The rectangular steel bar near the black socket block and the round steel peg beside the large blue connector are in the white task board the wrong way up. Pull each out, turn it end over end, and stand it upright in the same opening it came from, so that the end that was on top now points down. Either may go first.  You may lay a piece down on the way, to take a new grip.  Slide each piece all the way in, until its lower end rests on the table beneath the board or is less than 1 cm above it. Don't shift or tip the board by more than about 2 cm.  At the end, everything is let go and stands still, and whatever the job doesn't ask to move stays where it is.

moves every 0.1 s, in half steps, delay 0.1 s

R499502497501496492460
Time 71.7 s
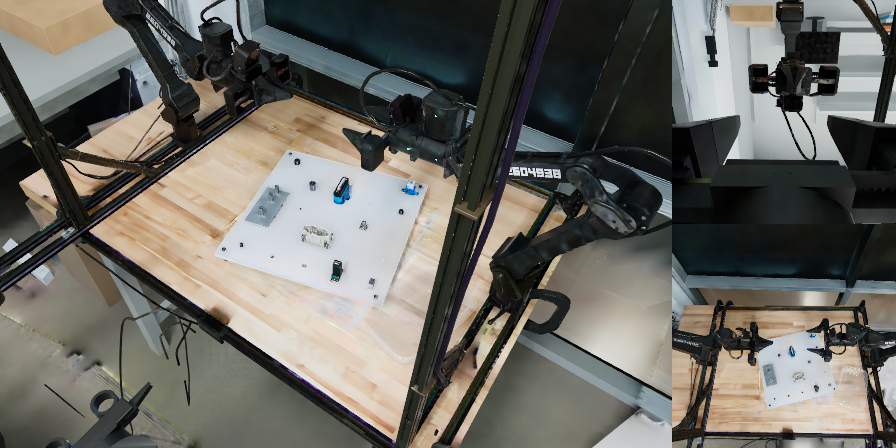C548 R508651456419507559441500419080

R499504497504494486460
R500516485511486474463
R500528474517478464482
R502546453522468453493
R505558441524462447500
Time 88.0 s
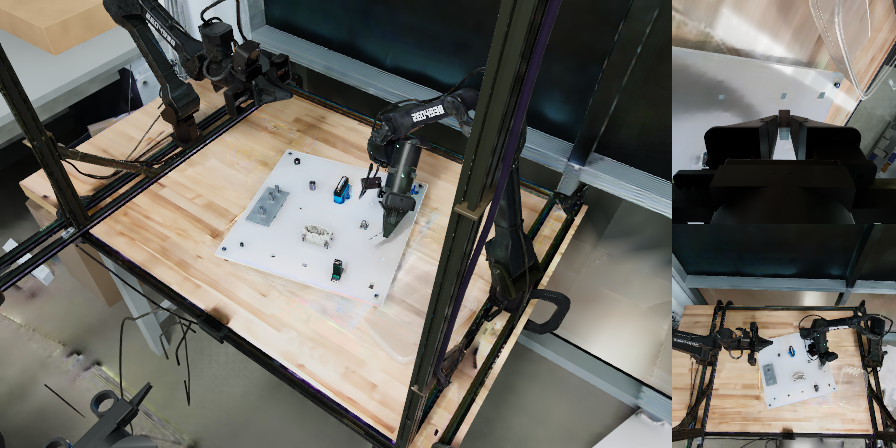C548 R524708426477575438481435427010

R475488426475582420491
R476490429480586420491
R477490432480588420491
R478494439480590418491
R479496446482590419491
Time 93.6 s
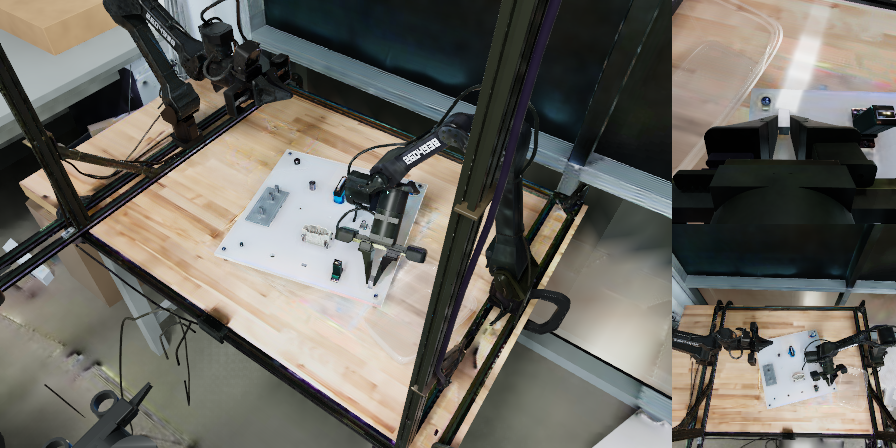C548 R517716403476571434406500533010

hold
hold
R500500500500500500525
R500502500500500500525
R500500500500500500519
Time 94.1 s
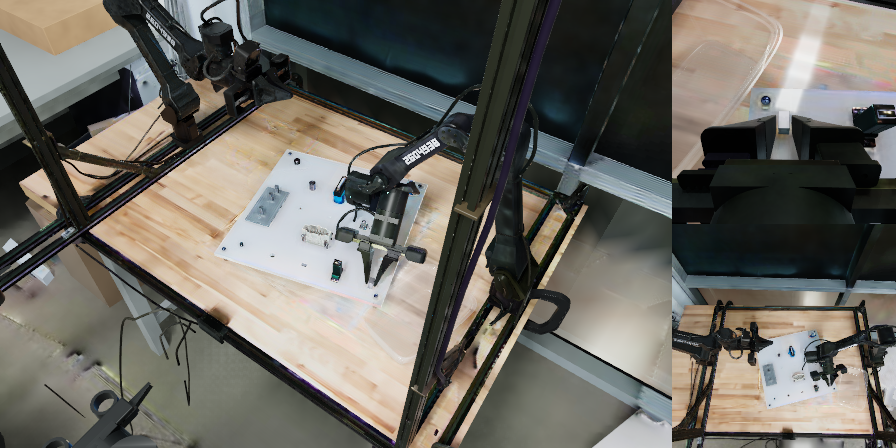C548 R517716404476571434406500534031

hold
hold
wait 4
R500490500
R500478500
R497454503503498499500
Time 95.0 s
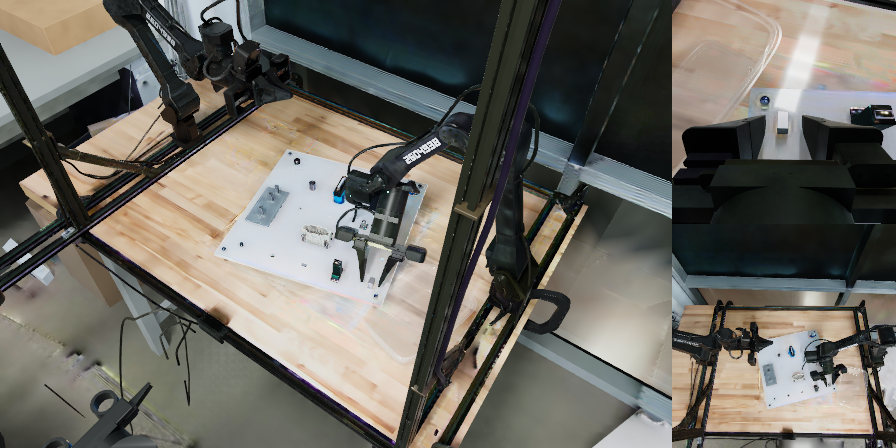C548 R516714404476572434406499534033

R493438506507498499500
R466448534526494496500
R443468558541488489500
R430488579551486487500
R430502583551488487500
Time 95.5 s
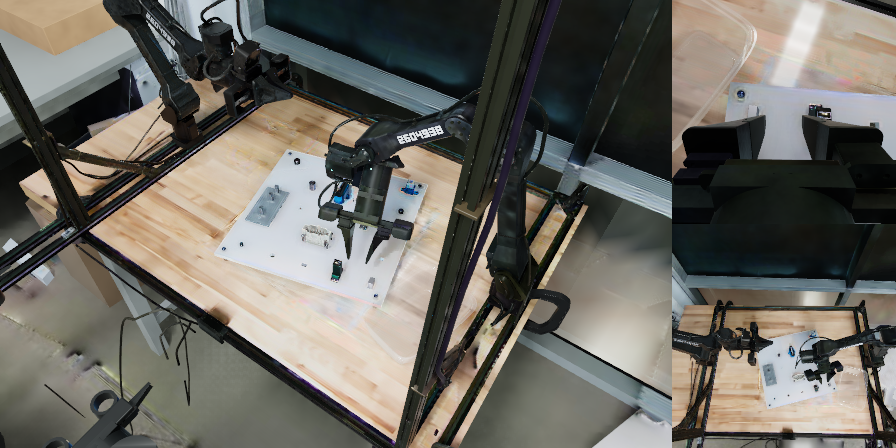C548 R506704414485587453403497525033

R434508589550490489500
R437510597550492489500
R446510601551494487500
R451508605550494489500
R460508609552496489500
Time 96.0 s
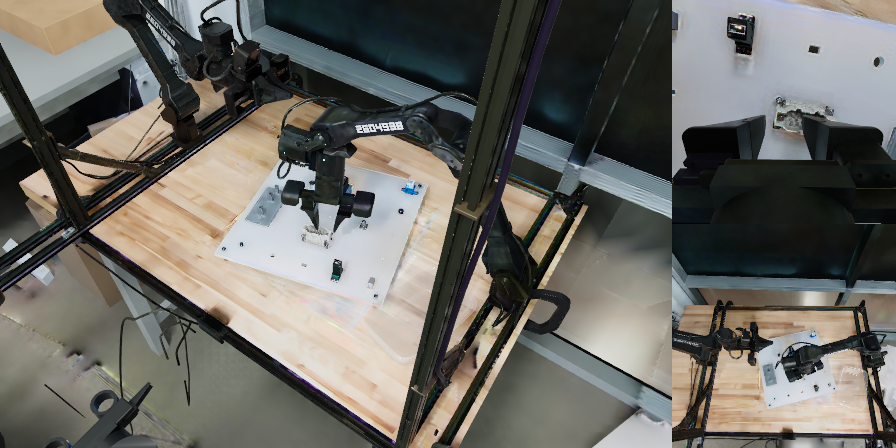C548 R491707438497600494402498518033

R465508609552496489500
R476508614553500488500
R479504613552500489500
R486506609552502489500
R494508606552502489500
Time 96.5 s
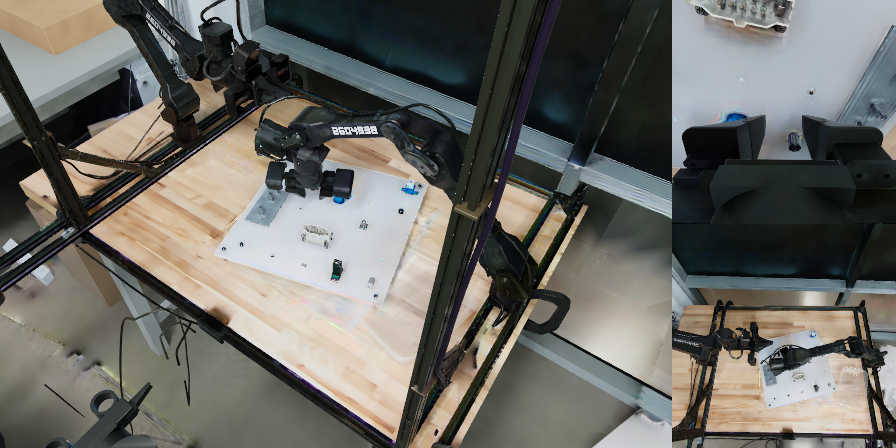C548 R485709465506592538401500515033

R498504582550502491500
R502504562543504490500
R501504533530504495500
R501506513519502497500
R501506503508502497500
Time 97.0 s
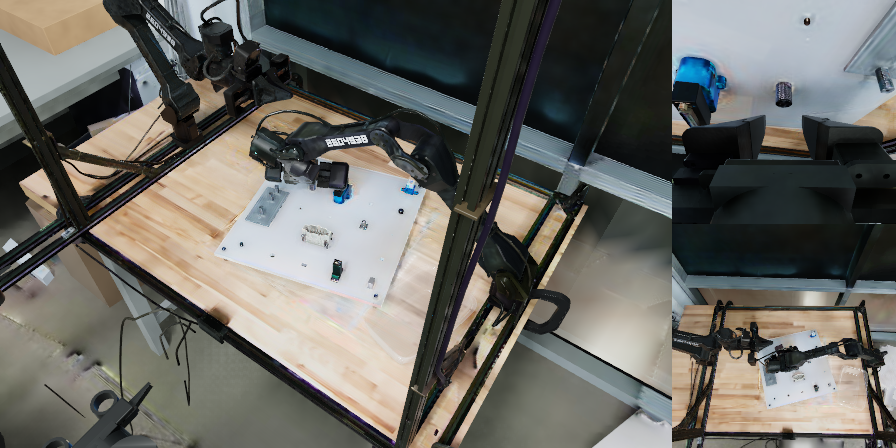C548 R485711479512575565402500517033

hold
hold
hold
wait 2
R500508500
R498518499
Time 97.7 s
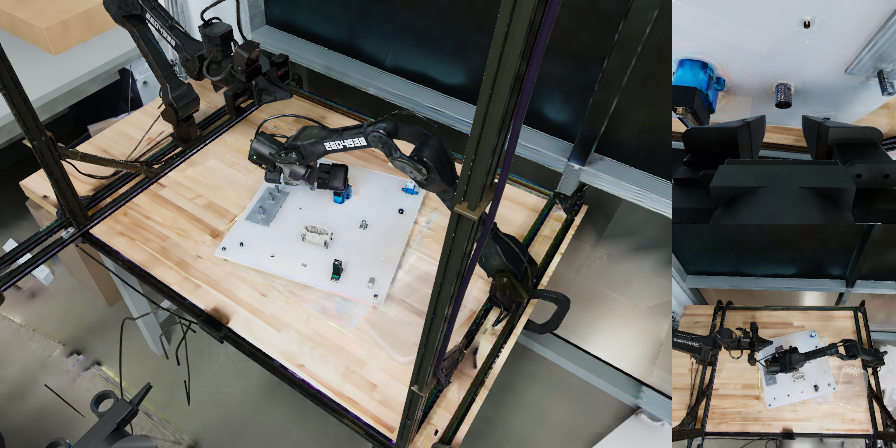C548 R485711479513574566402501518033

R498524499
R500528500
R500522500
R502516501
R500506500
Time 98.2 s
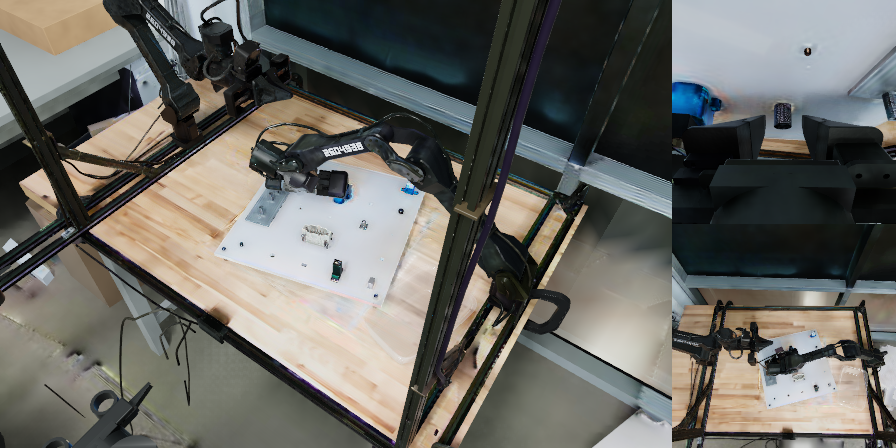C548 R485717479513574566402501518033

hold
hold
hold
hold
R502500501500500500467
R500500500500498500467
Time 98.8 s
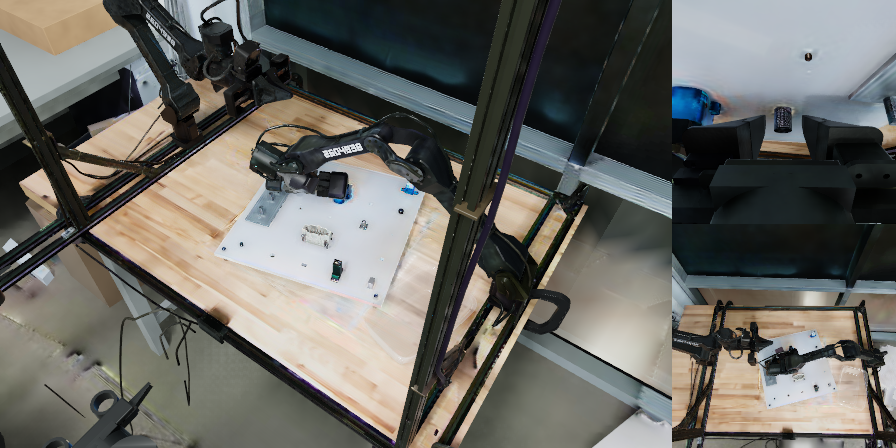C548 R485717479513574566402501518021

R501502498500500500480
R501500498500500500485
R500498500500500500485
R500500500500500500485
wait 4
R500494500
R500490500
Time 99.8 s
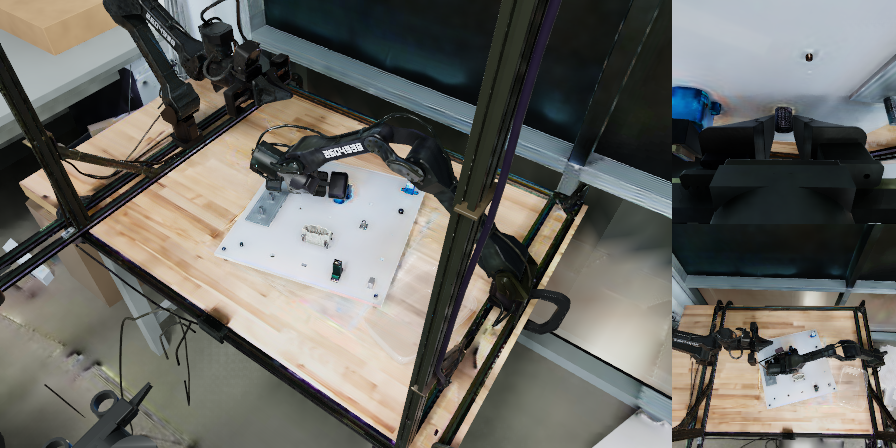C548 R485717479513574566402501518016

R500474500
R500462500
R500450500499490493490
R501448498496480483490
R501450498496462472490
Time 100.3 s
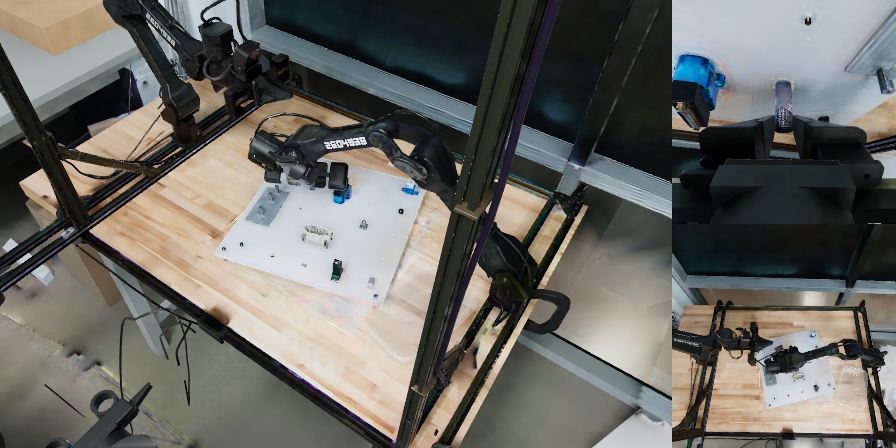C548 R485707479512574566401506511016

R501456498496448464490
R506462496500434454490
R508468491503428451490
R522476483506420440490
R534480475509416432490
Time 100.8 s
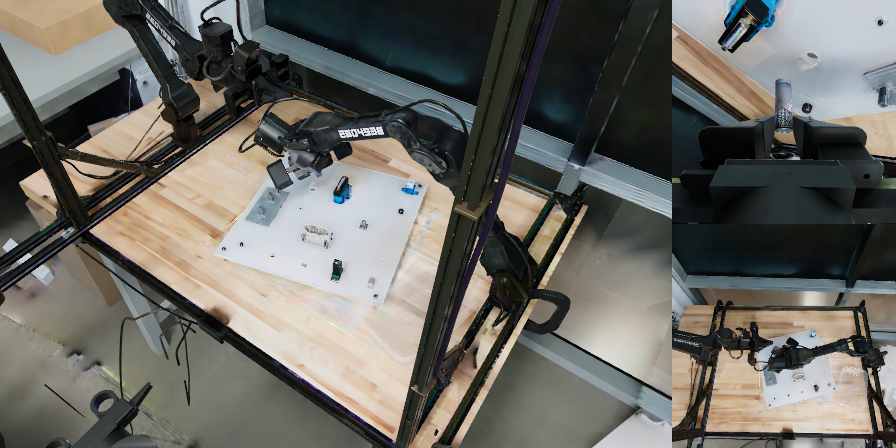C548 R487698478502571570419542459016

R546490463509414423490
R551496456509416417490
R552504448506420414490
R550508443502422412490
R546514437502426414490
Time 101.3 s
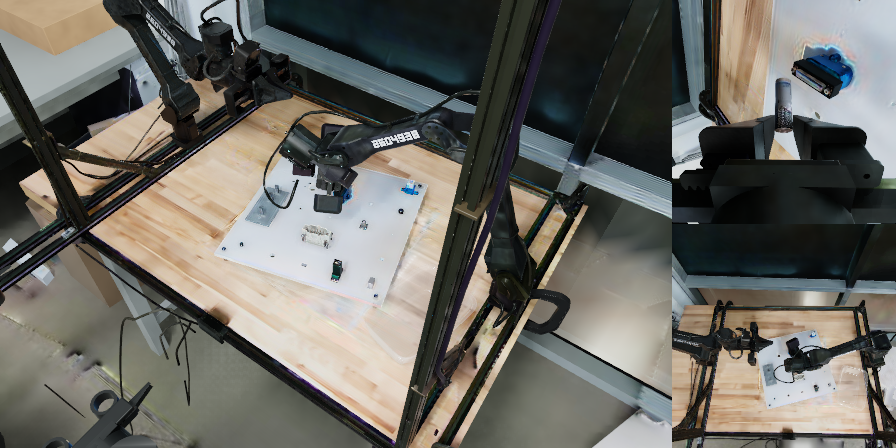C548 R499697466498569573509573432016

R543520429499428415490
R536526420499430421490
R528530412497432425490
R515536398493448445490
R504540387490464463490
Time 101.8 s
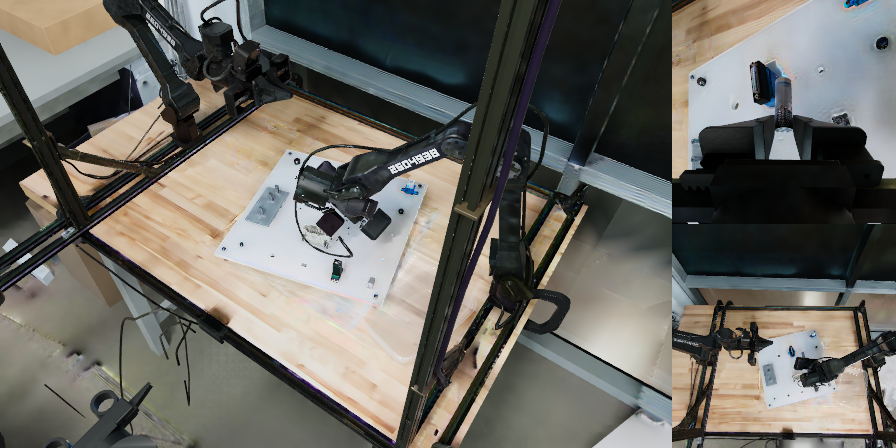C548 R507703445500571571583540460016

R490546385488482471490
R480550387488492471490
R481538422492500462490
R490528452496500453490
R494516482500500463490
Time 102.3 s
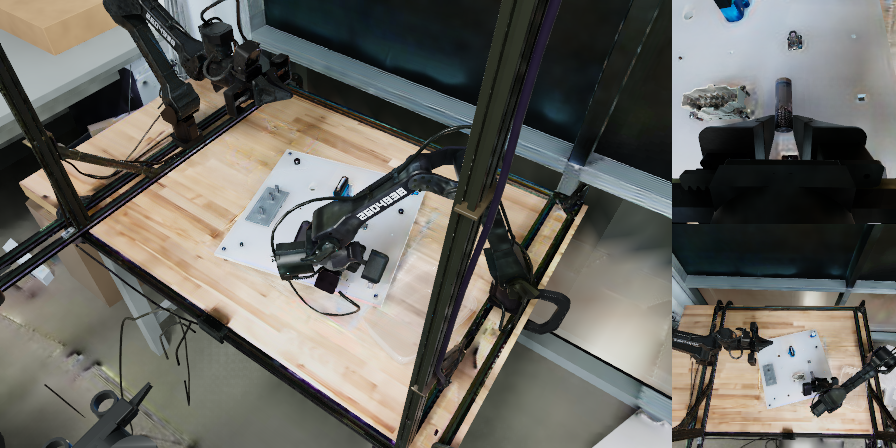C548 R503713423517574565593510464016

R501512492502500475490
R500508500500500489490
hold
hold
hold
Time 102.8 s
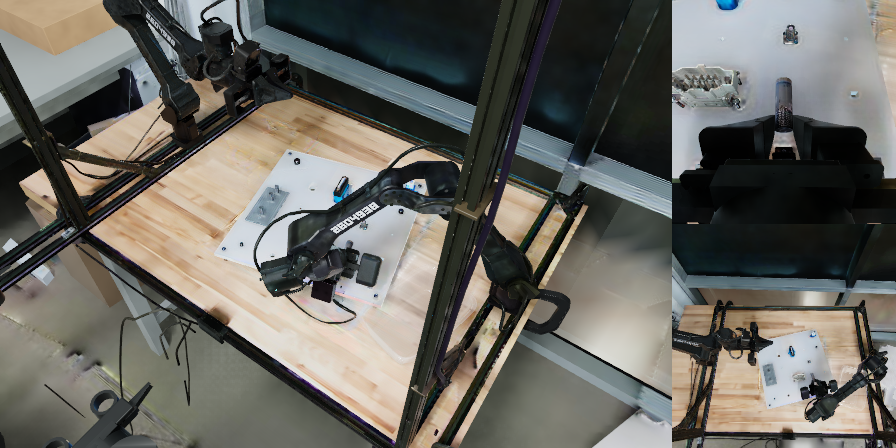C548 R503715422525571566593500464016

hold
R500504500
R500508500
R501510498
R498510499
R500512500
R500512500
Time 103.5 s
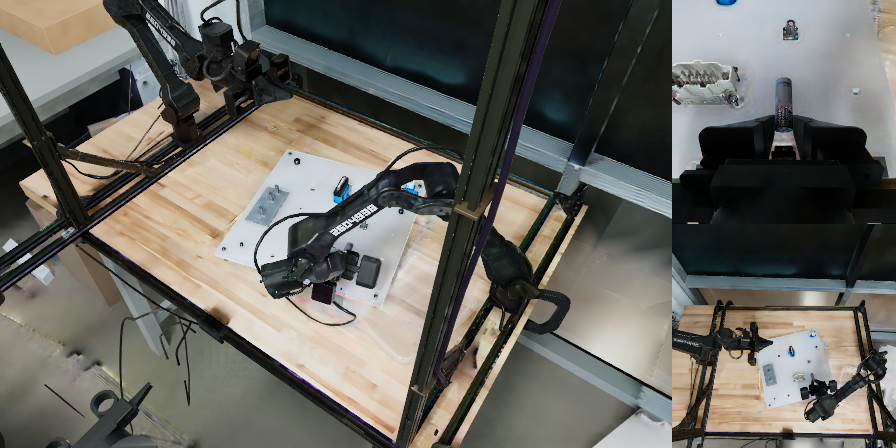C548 R503717422525571566593500464016

R502512501
R500500500
R500500500
R499502497
R501500498
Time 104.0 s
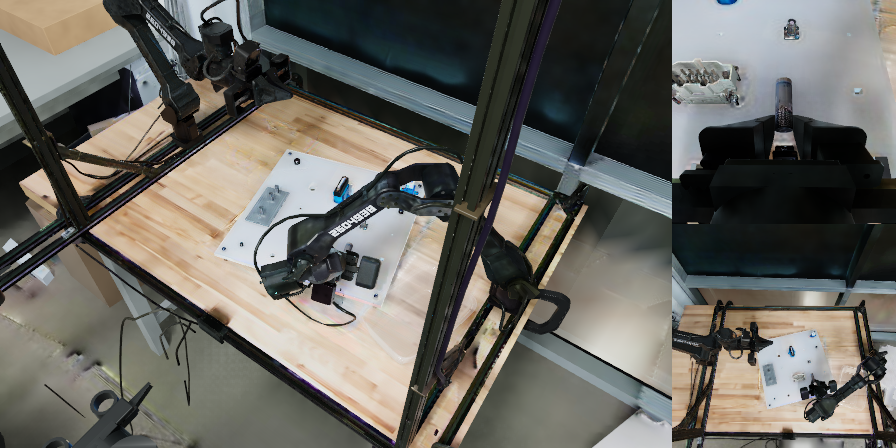C548 R503717422525571566593500464016

R501498498
hold
R498500499499500502519
R501502498499498502519
R501500498500498500516
hold
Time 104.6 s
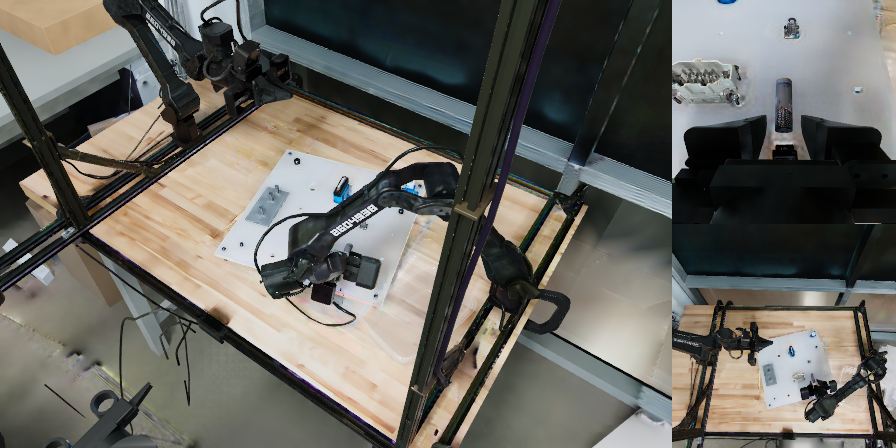C548 R503717421524571566594501465033

hold
hold
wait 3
R500490500
R498480499501500503500
R502458501499502513500
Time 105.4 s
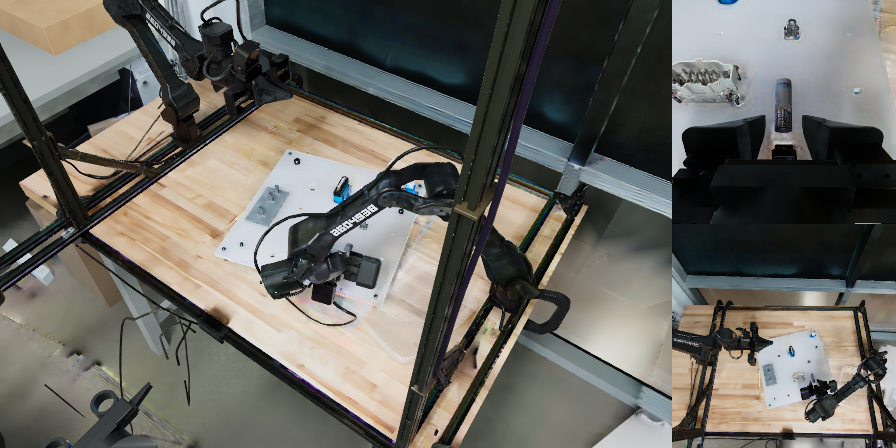C548 R503715421524571566594500465033

R504440502499502523500
R512450503488536538500
R517468501475570548500
R519482501468596545500
R515488500468600539500
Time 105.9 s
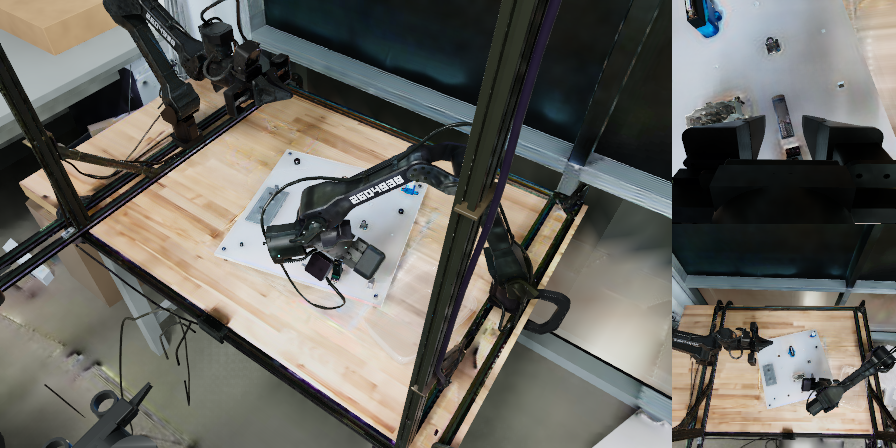C548 R505705422522586546568520430033

R513494501469606532500
R513496501469608528500
R506498502468610524500
R507500503469610517500
R500500504469610513500
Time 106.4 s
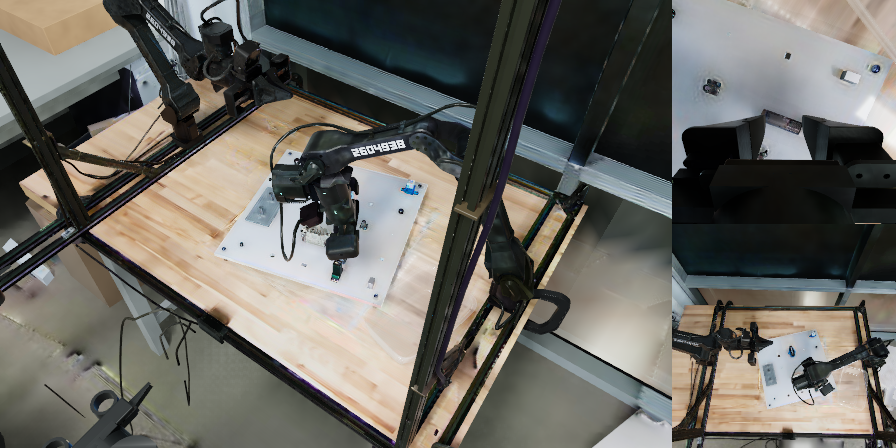C548 R508704423523597498478503402033

R500502504466610508500
R495502507464610504500
R494504508459608500500
R490504509457604495500
R490508509452602491500
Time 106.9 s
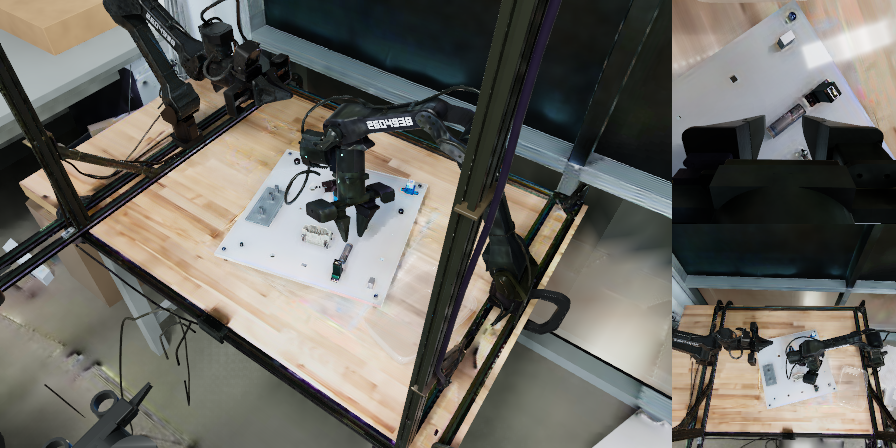C548 R507704425498589455409480465033

R490514509446596484500
R488518508442590482500
R492528508454562481500
R497536503464538478500
R497534501481516488500
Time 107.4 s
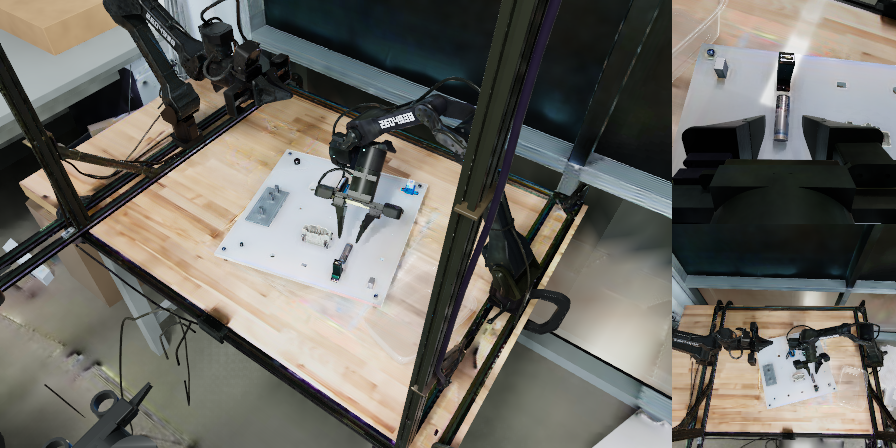C548 R505711427474569433406496532033

R498528499492506494500
R500516500
R500506500
hold
hold
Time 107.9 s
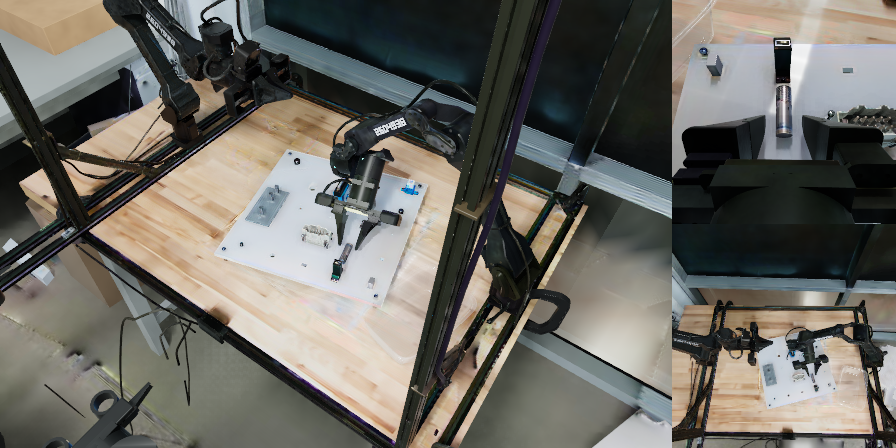C548 R505714427474567431407501536033

hold
R500504500500498500500
R500508500500496500500
R497510501502496501500
R498510499502496501500
R498508499
R499508502
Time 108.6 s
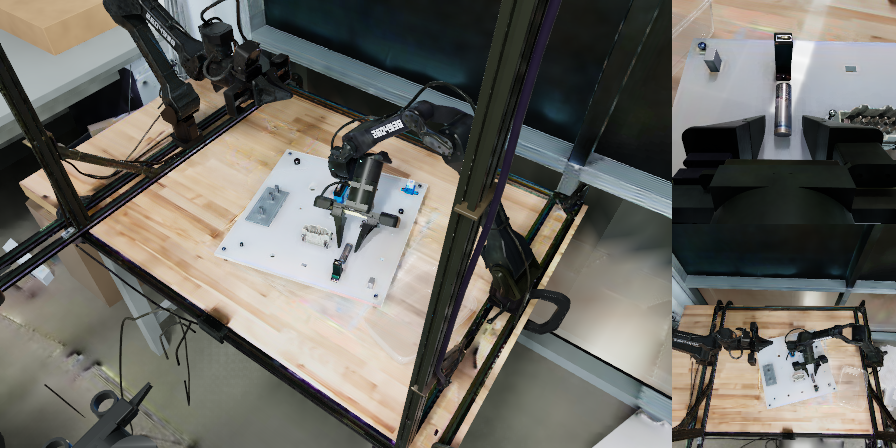C548 R505716426475567430406500533033

R499510502
R500512500
R500500500
R500500500
R501500503
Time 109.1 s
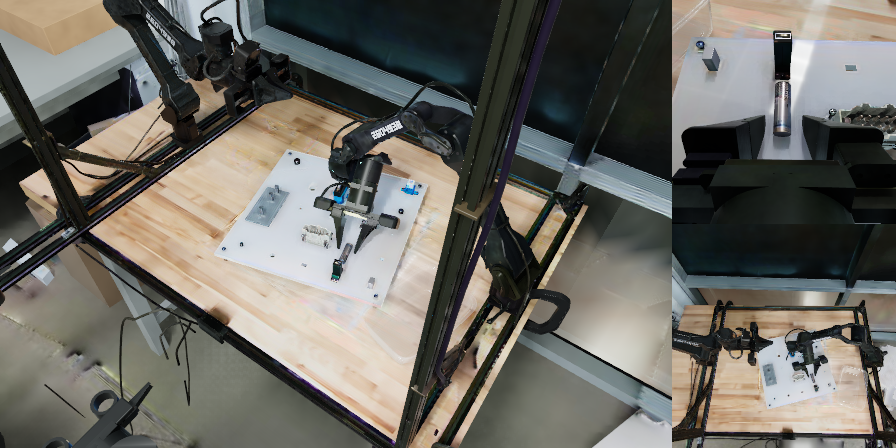C548 R505717426475567430406500534034

R501500503
hold
hold
R502500501500500500466
R502500501500500500466
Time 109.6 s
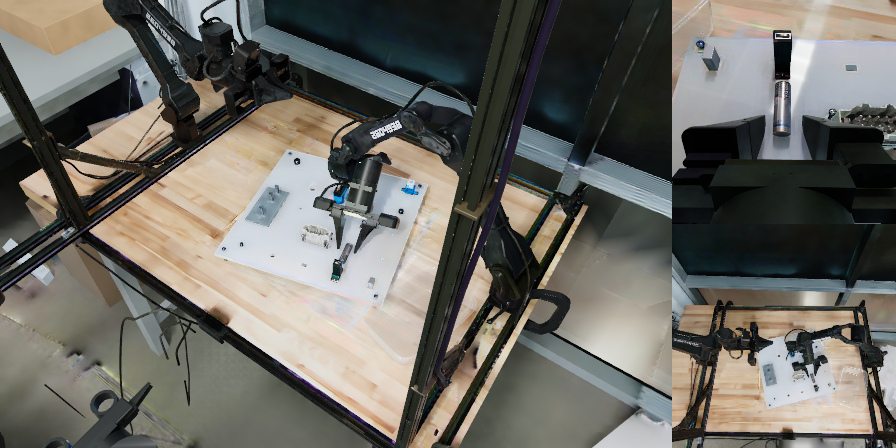C548 R505717427475567430406500533021

R502502501500500500479
R500502500500500500485
R500500500500500500485
R500500500500500500485
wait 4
R500492500
R500482500
R498462504508494508490
R497448503515488515490
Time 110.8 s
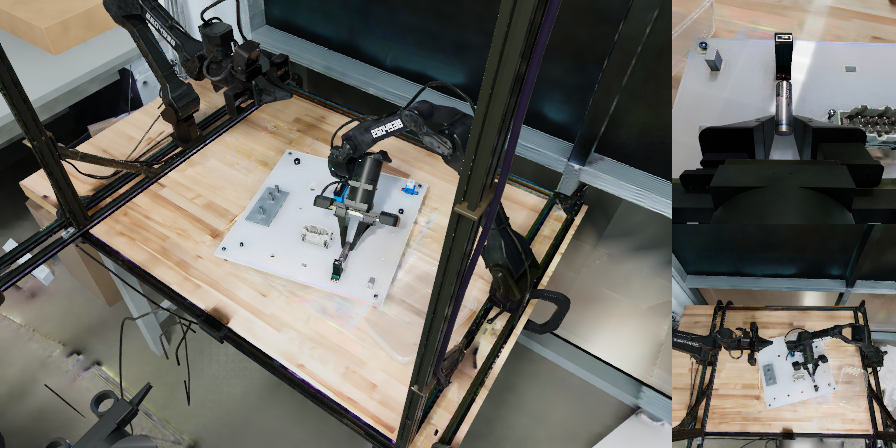C548 R505714427475568431405499532016

R489446526531474528490
R480452548545464538490
R472464571554456542490
R468474582555454540490
R465484587556454537490
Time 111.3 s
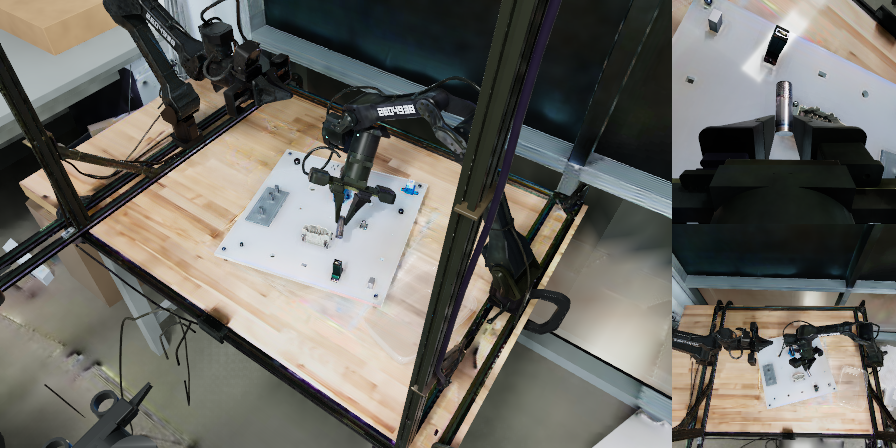C548 R500704440471582450407464495016

R463490587556456532490
R463496588557456529490
R464500591558456527490
R462504590561456526490
R463508587561456521490
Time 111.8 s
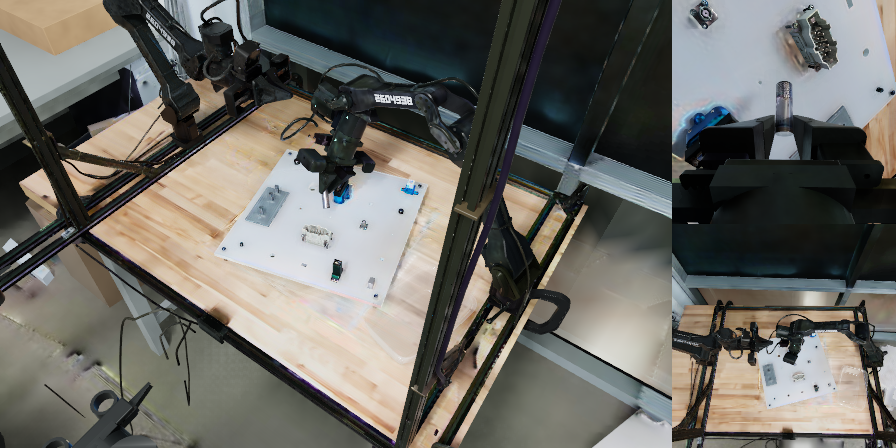C548 R491704462462591481430459442016

R467512579563456516490
R470512572565458515490
R479512550559464510490
R487504531552470507490
R495500513535480504490
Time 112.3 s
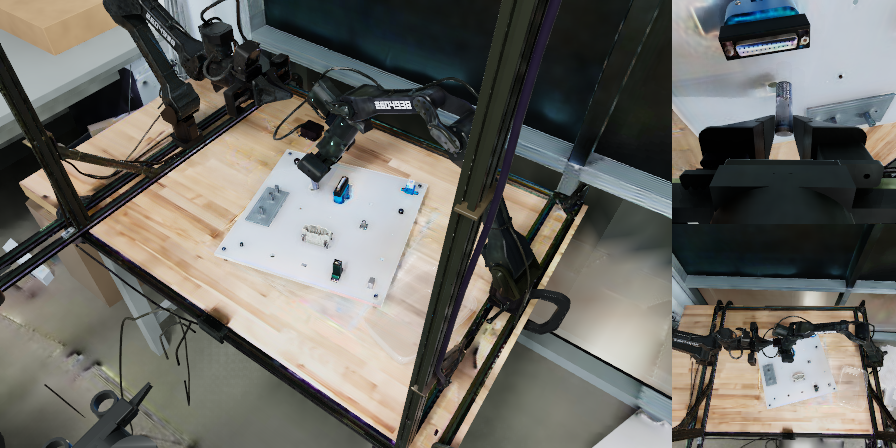C548 R484707477454588513460492409016

R497500503523486503490
R500500500510494502490
R500496500
hold
R498496499
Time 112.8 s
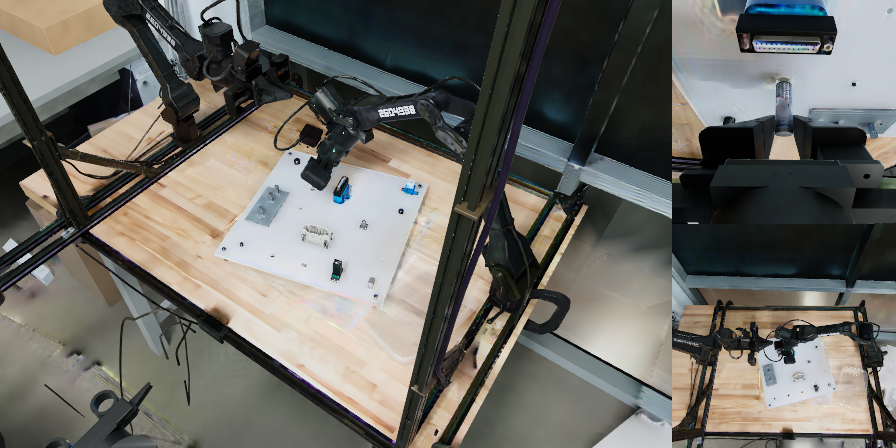C548 R484708478452586519465500406016

hold
R498496499
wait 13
R499506502
R499516502
R500522500
R501524498
R498518499
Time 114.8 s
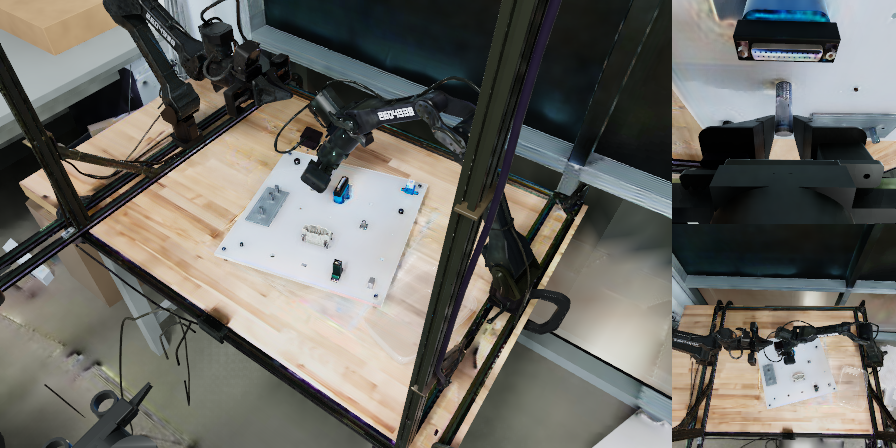C548 R484710478451585519465501406016

R497510501
R497508501
R500510500
R500510500
R498510499
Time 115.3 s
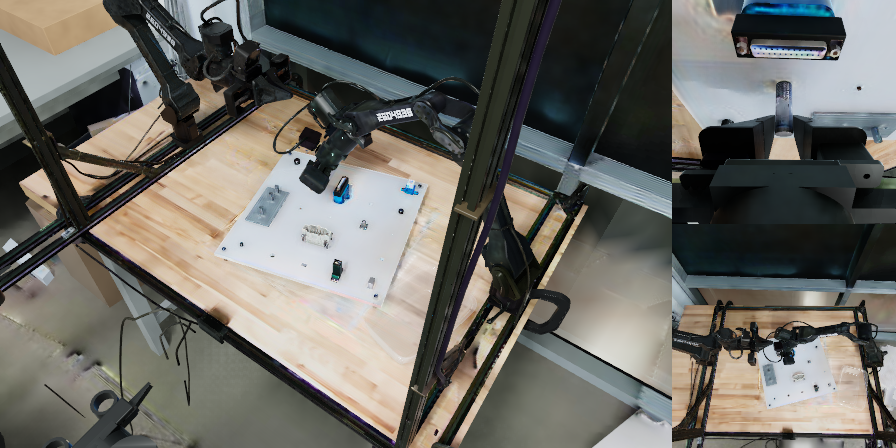C548 R483710478450584519465501406016

R499510502
R500512500
R499508502
R496508500
R500508500501500503490
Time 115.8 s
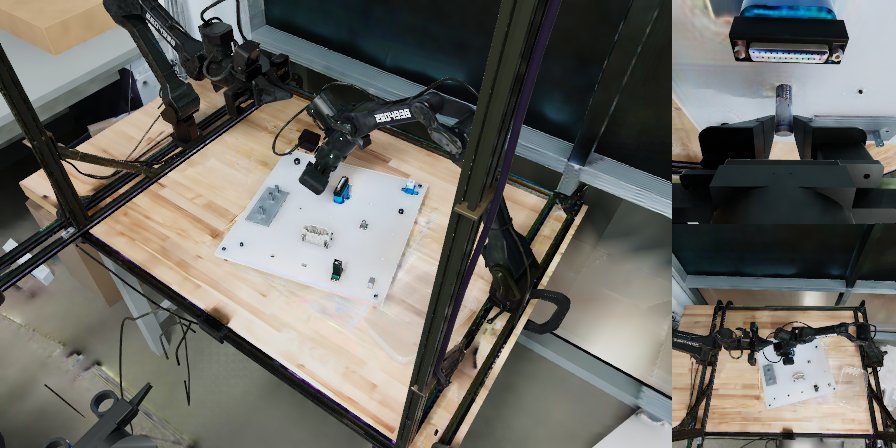C548 R483712478451585519465501406016

R503508497503500508490
R506508496505500513490
R507508499505500513490
R507508499503500512490
R508514497503500512490
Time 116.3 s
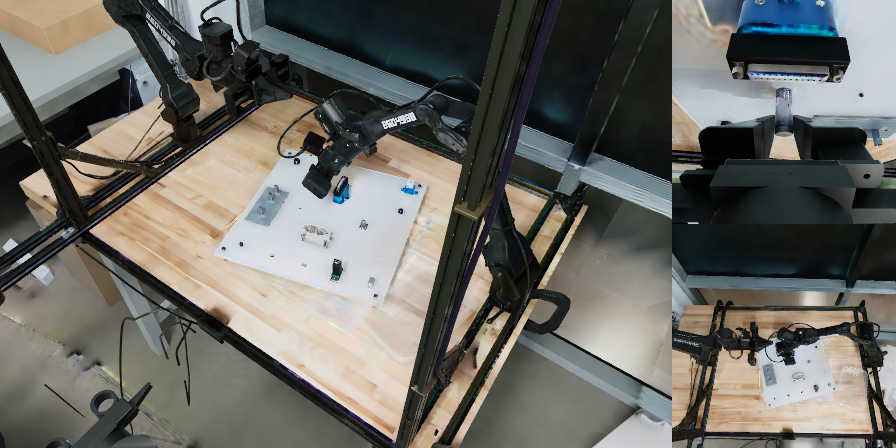C548 R483713478442579522466501406016

R508514497503500512490
R506516496505500513490
R503512497503500508490
R503512497
R503506499
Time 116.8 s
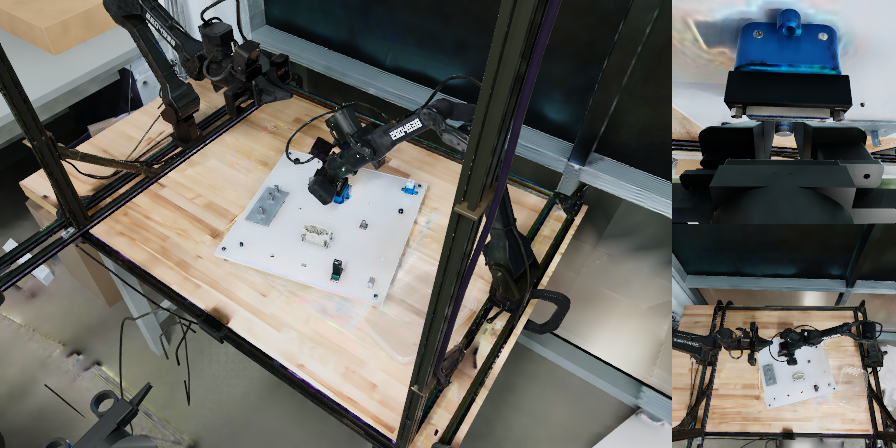C548 R484715478436572525465502406016

R502510496
R500500500
R500500500
hold
hold
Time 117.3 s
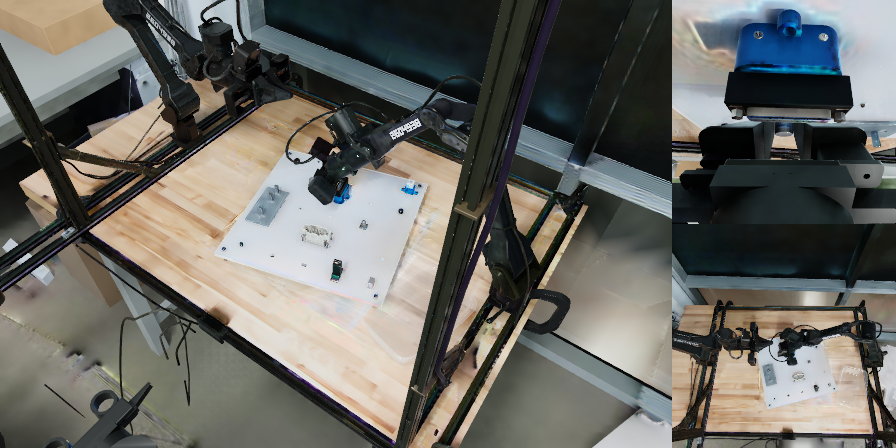C548 R484715478436573525465501406016

hold
R503504499
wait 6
R500502500502500501514
R500500500502500501513
R500500500500500500511
hold
R498494504
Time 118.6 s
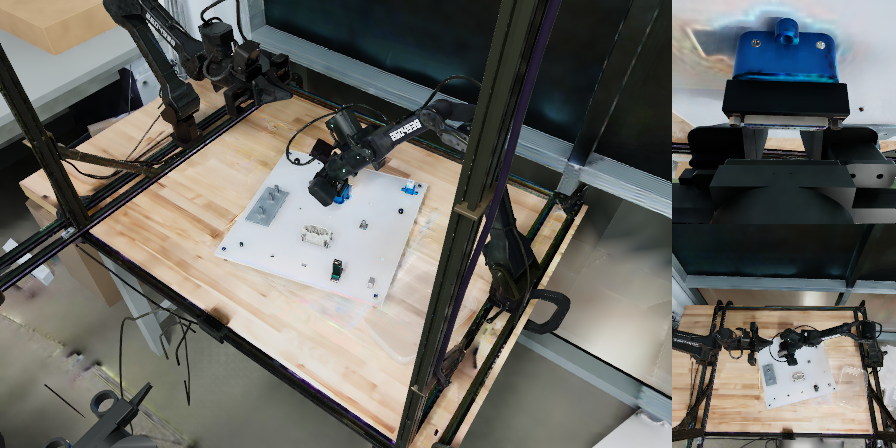C548 R484716477436573525465501406027

R499496502
R497496501
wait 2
R498488504
R499480502
R499462502509500510500
R501452498515500515500
R524442480517500516500
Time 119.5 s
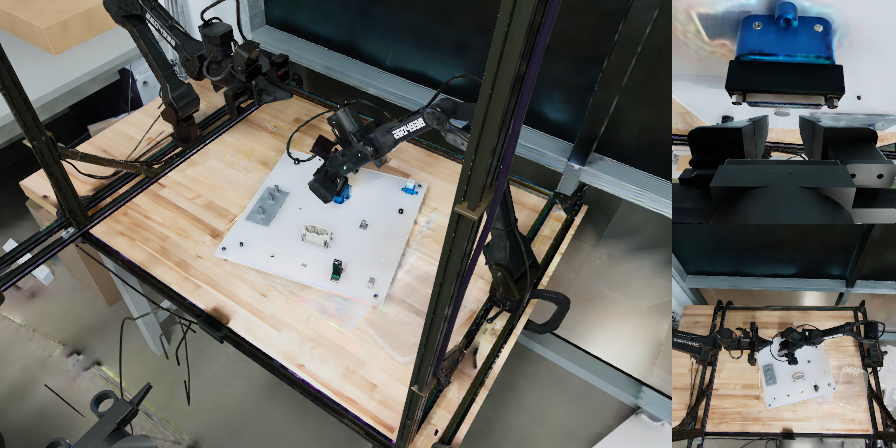C548 R484710477432568528465504406027

R545438460515500515500
R561446448508500508500
R568448446500500500500
R556462454489498489500
R539474464483498484500
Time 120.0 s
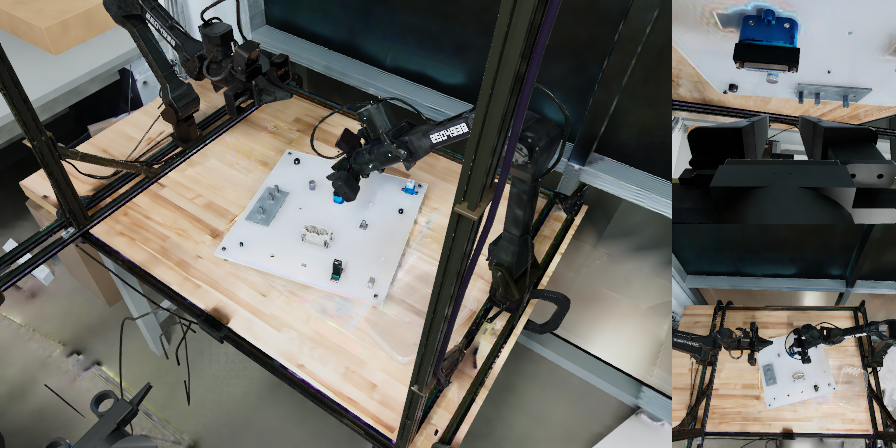C548 R498696466431565530465506407027

R521482481487500486500
R511490489491500490500
R505496498495500496500
hold
hold
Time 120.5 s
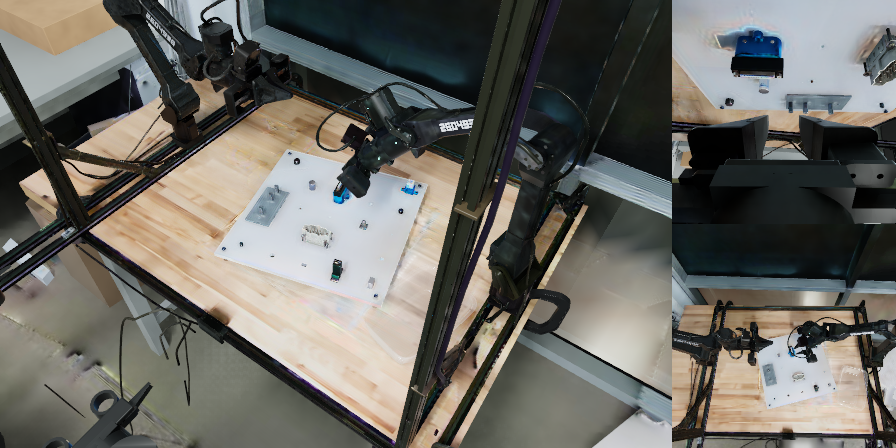C548 R502694463436573524465501406027

R499496502
hold
R499496502
hold
hold
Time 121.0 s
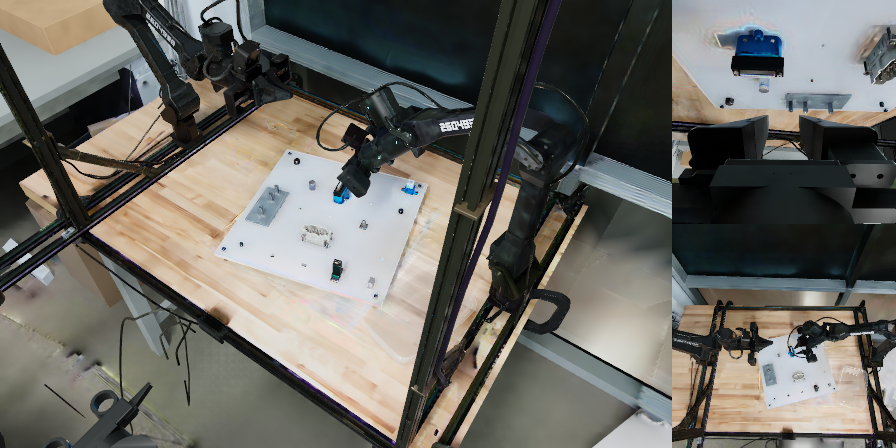C548 R502694463436573525465501406027

hold
hold
hold
hold
hold
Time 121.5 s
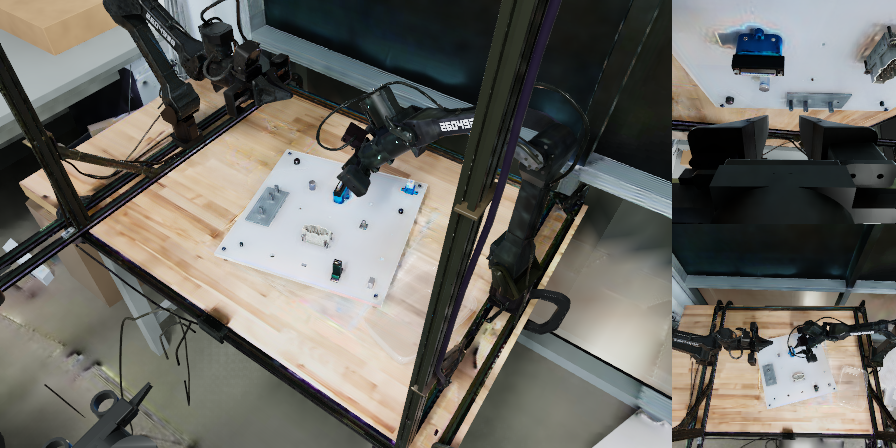C548 R501694463436572525465501406027

hold
hold
hold
hold
